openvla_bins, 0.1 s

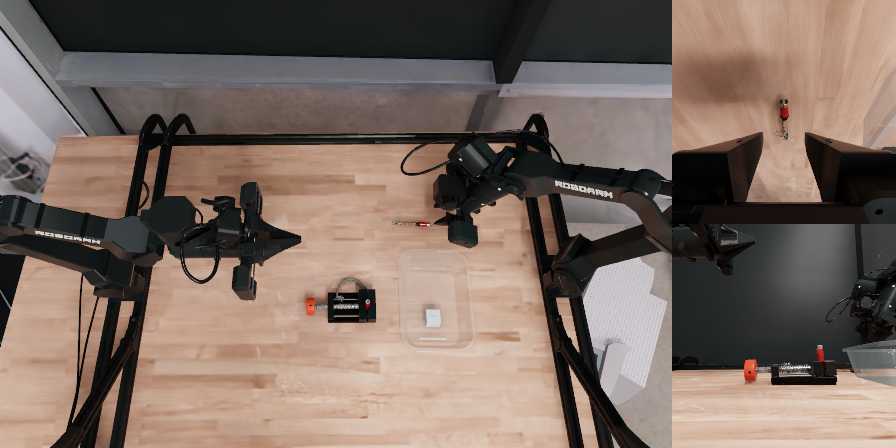R 223 -21 1049, -49 33 81, -7 91 -41, 37. Camera 1012, 0 -41 -91

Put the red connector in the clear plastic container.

125 130 131 127 140 122 118
